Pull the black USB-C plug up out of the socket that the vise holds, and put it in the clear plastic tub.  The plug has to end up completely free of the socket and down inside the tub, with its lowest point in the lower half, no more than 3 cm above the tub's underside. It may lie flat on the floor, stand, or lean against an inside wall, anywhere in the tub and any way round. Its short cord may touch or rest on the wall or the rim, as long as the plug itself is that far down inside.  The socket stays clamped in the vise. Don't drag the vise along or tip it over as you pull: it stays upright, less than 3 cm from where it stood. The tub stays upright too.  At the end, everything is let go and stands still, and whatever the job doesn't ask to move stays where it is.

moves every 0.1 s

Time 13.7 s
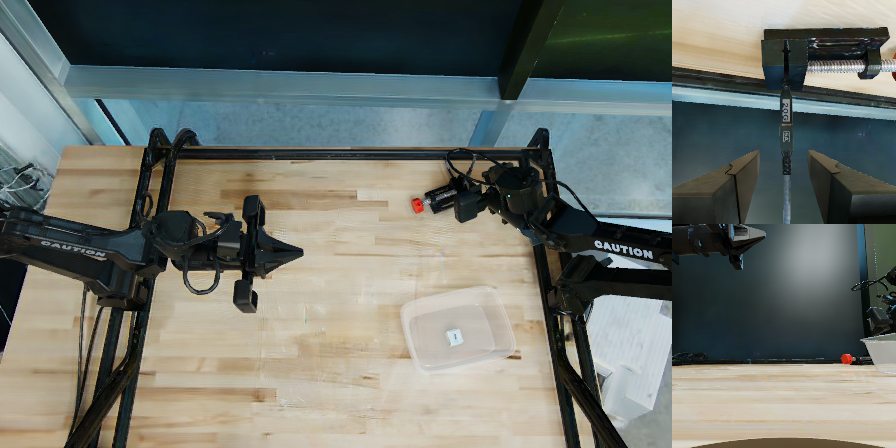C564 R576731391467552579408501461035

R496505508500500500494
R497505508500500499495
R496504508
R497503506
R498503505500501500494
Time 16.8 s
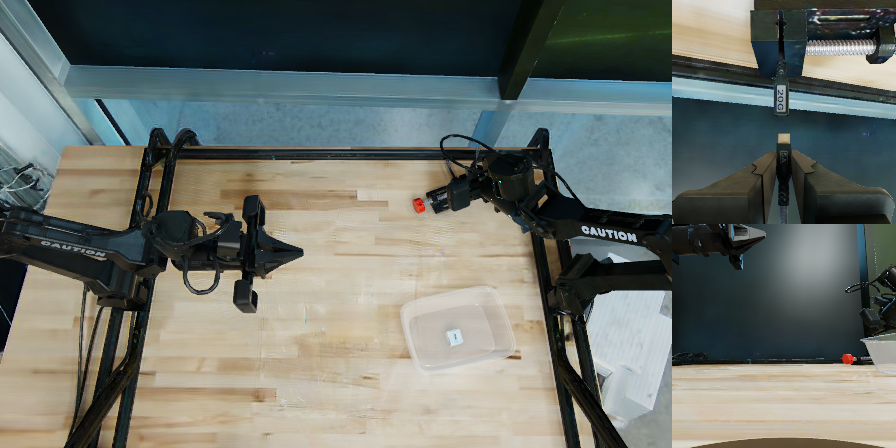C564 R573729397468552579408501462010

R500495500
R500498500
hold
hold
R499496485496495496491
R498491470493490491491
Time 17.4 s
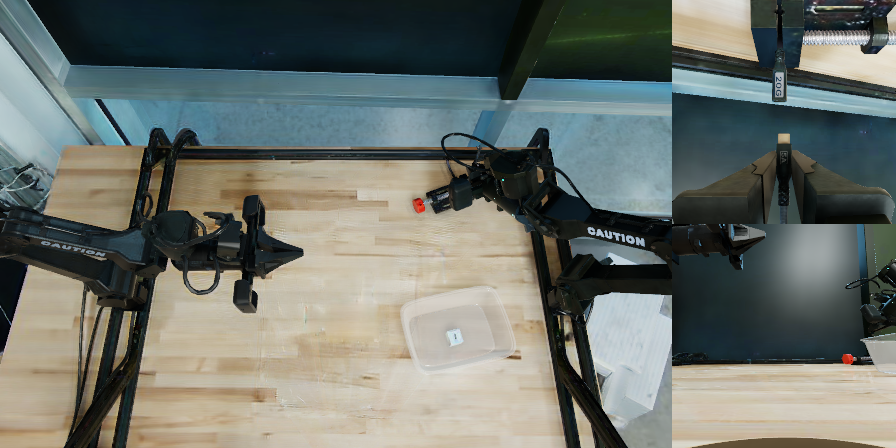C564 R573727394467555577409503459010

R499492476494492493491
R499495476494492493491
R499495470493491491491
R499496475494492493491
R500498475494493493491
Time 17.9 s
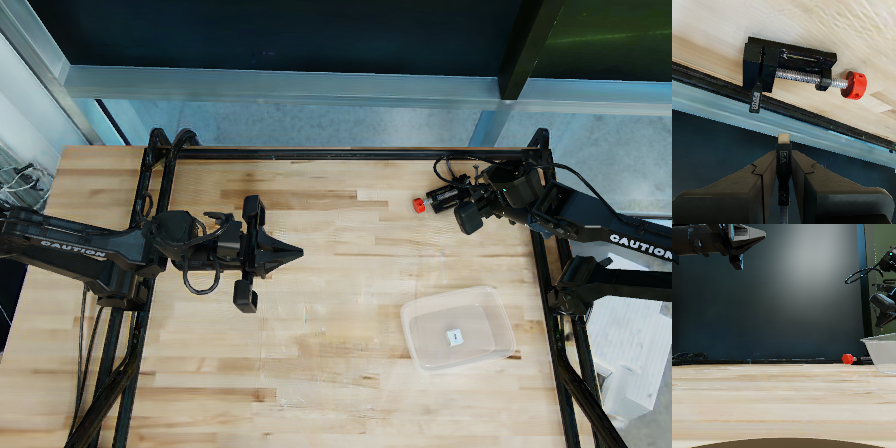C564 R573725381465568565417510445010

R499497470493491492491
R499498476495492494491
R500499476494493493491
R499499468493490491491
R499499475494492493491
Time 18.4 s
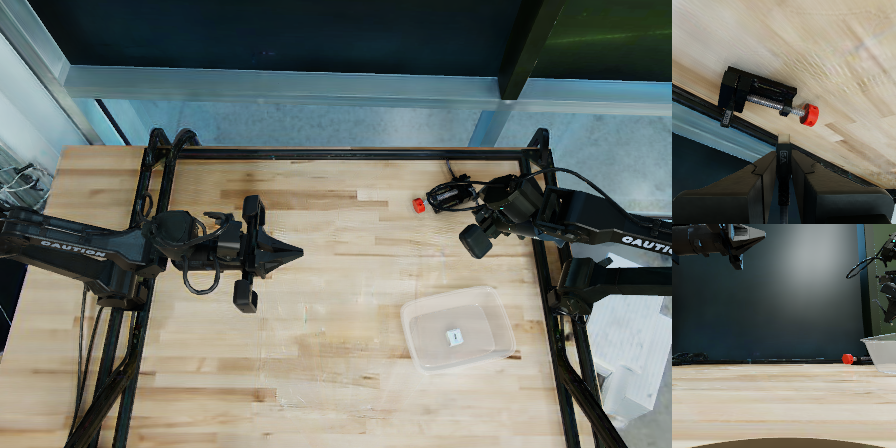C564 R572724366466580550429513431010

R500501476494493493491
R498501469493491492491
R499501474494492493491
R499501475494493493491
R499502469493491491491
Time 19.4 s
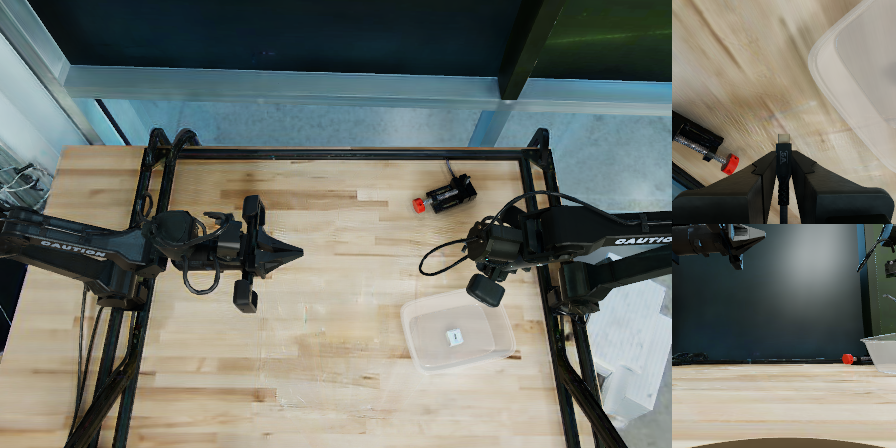C564 R571726340479595524454512412010

R499507469493490491491
R500505476494492493491
R500506479494494494491
R500508478495493493491
R500509476494492493491
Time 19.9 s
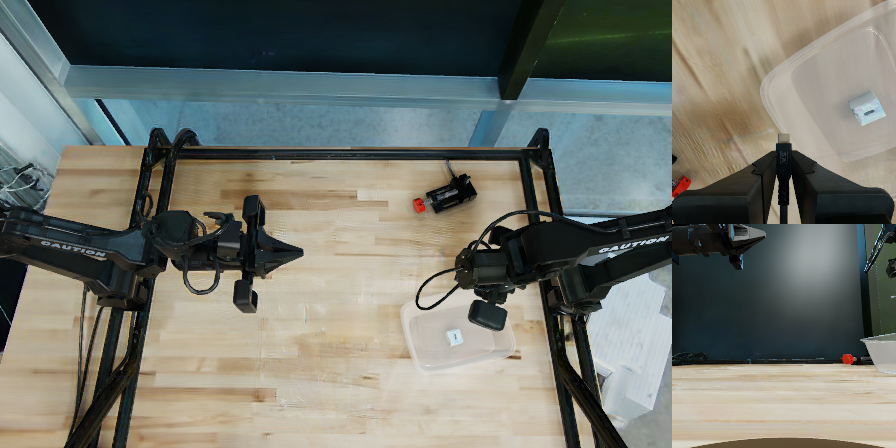C564 R571730328489599511468507405010

R500505486496496496491
R500506491497497497491
R499507491497496497491
R500508490498496496491
R500507492498497497491
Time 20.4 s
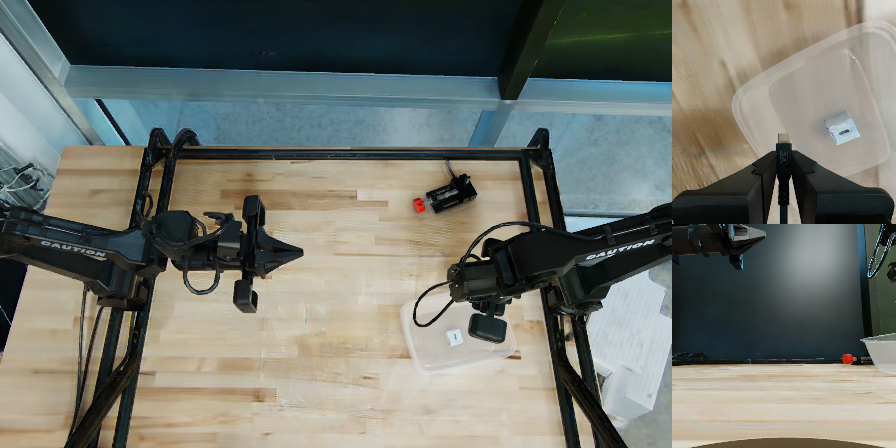C564 R571733323494600505475504403010

R500506494498497498491
R500505495498498498491
R500504495499498498491
R500504495499498498491
R500504495498498498491
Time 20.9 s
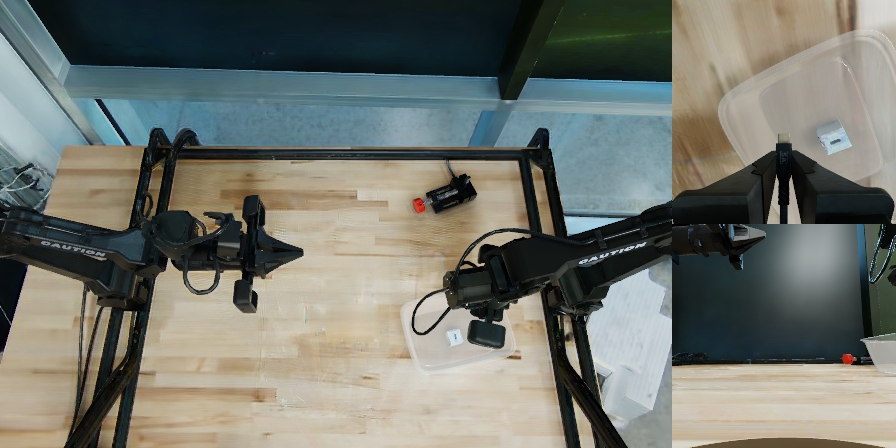C564 R571735320498600503478502403010

R500503496
hold
hold
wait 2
R500515500
R500526501
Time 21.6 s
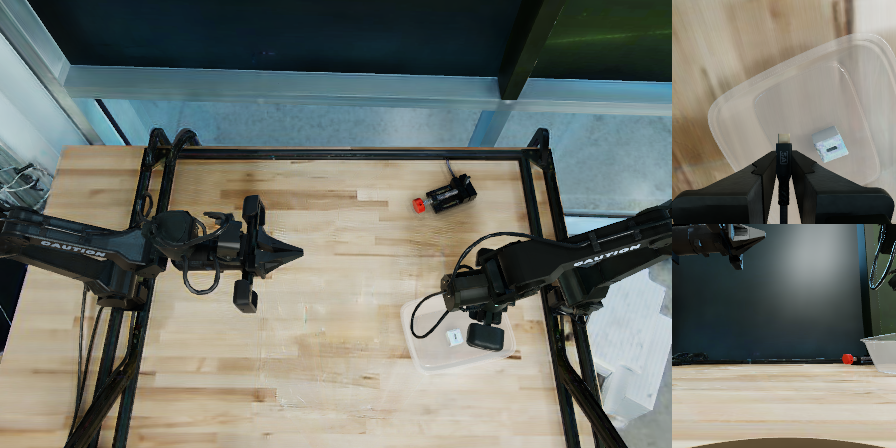C564 R571739319499600501479501402010

R500523500
R500518500
R499517500
R500516500
R500512500
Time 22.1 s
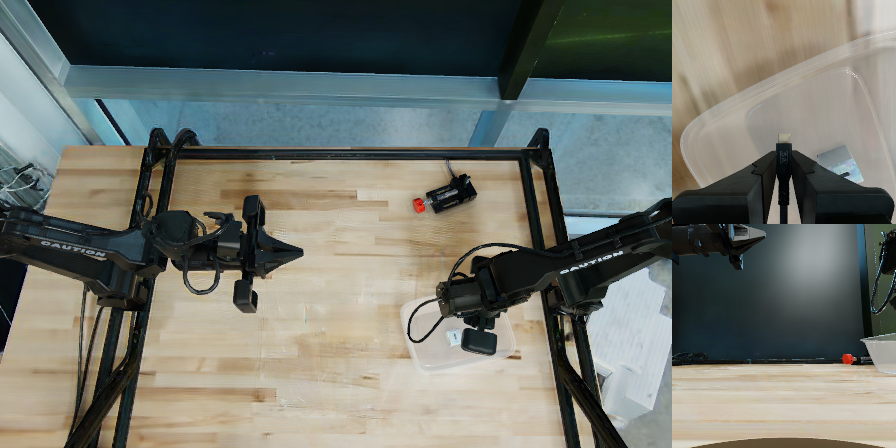C564 R571748319499600501479501402010

R500510500
R500508500
R500506500
R500506500
R500506500
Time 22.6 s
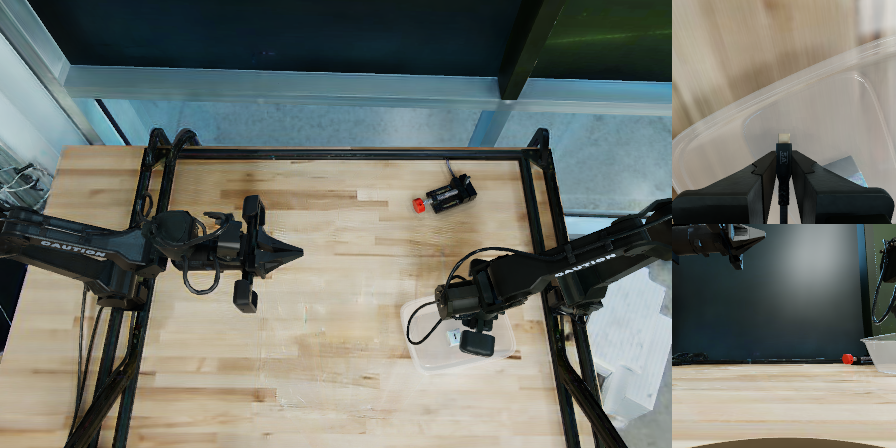C564 R571752319499600501479501402010

R500506500
R500505500
R500502500
hold
hold
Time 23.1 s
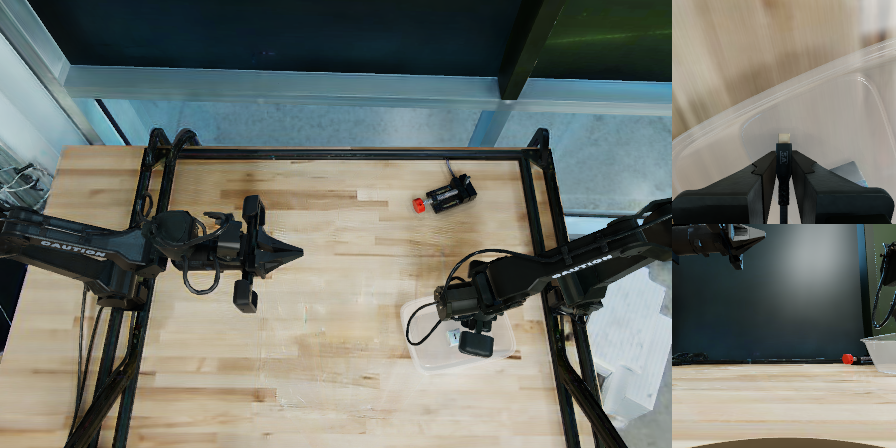C564 R571754319499600501479501402010

hold
R499500500500500500514
R499500500500500500511
R500500500500500500508
hold
hold
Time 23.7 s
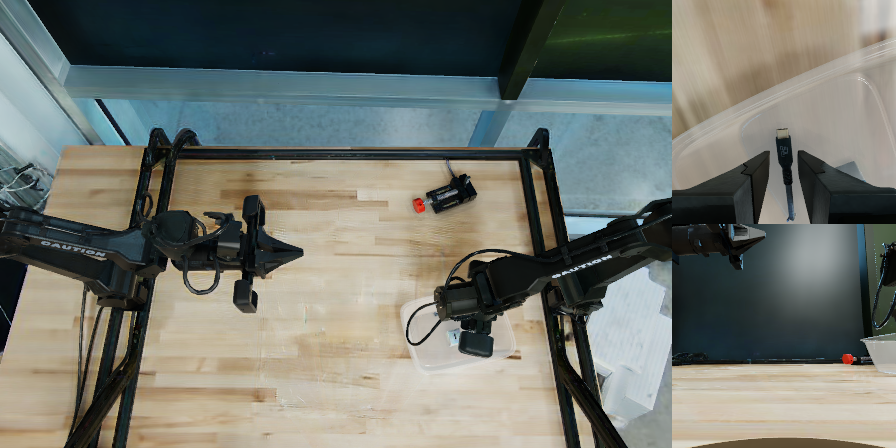C564 R571754319499600501479501402020

hold
R500485500
R501471500
R502459500
R503454500
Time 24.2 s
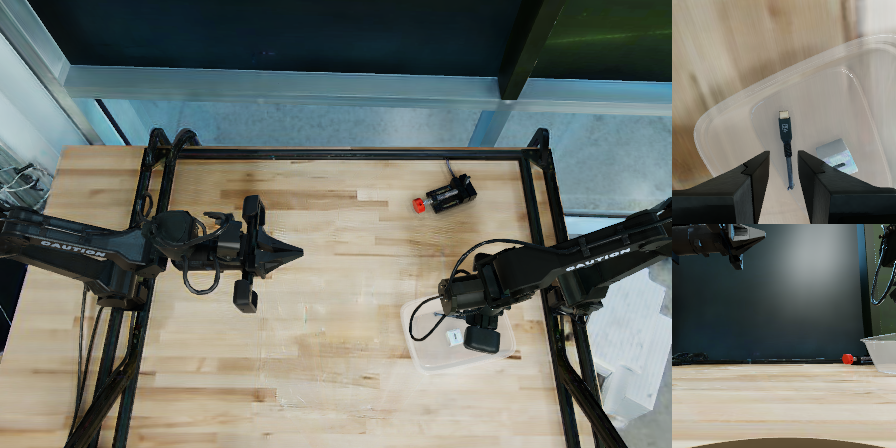C564 R571741319499600501479501402020

R504451499
R507451498
R505471499
R502491499
hold
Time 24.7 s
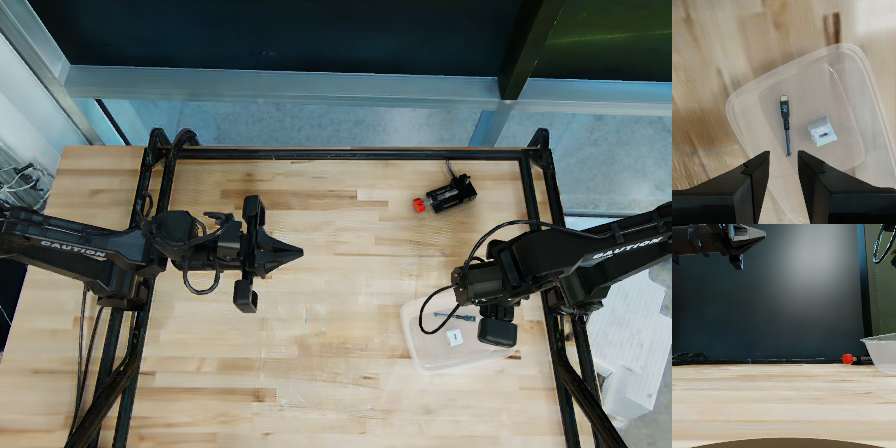C564 R573726319498600501479501402020

hold
hold
hold
hold
hold
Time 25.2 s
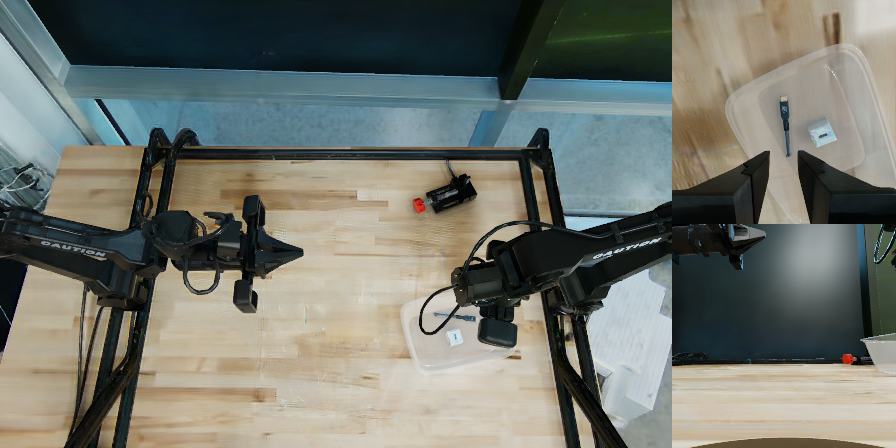C564 R573727319499600501479501402020

hold
hold
hold
hold
hold
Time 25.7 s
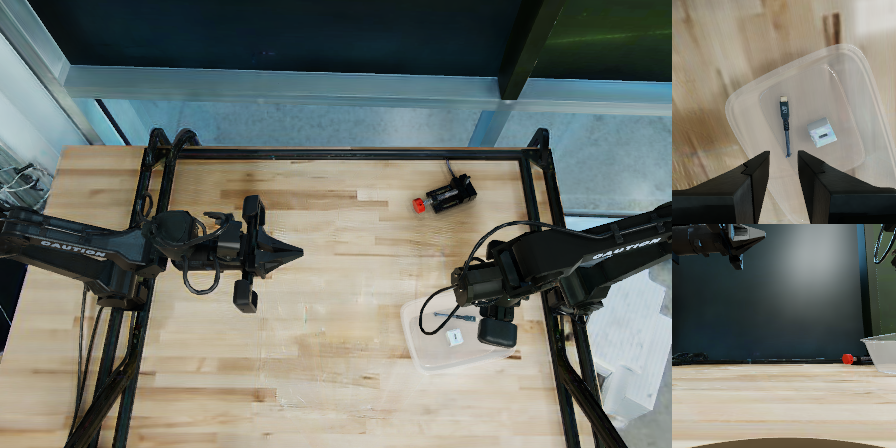C564 R573727319499600501479501402020

hold
hold
hold
hold
hold
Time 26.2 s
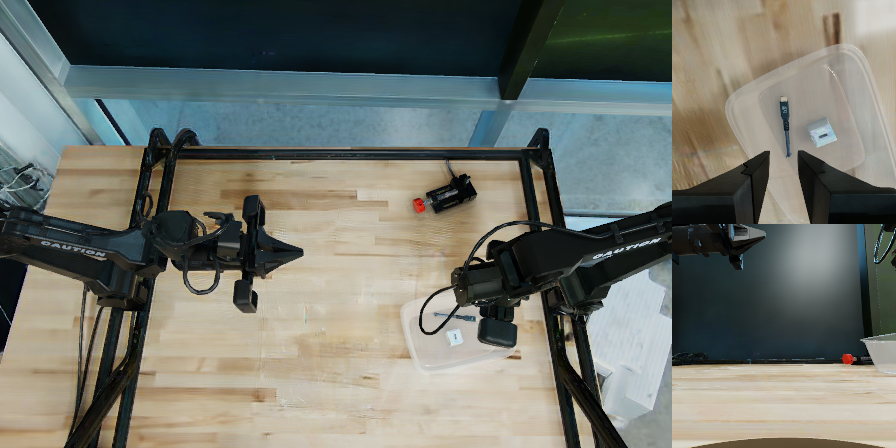C564 R573727319499600501479501402020

done
